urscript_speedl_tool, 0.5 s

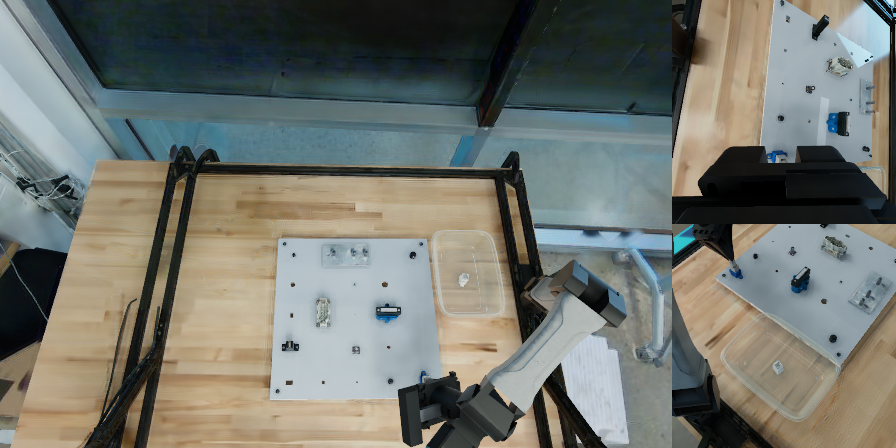R 219 950 94, -40 86 32, -10 -39 91, 7. Camera 1039, 2 90 44, 100 -2 0

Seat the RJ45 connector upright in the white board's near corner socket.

speedl(in_tool([0.000, 0.000, 0.002, 0.15, 0.20, 0.22]), a=5)
rq_move(255)
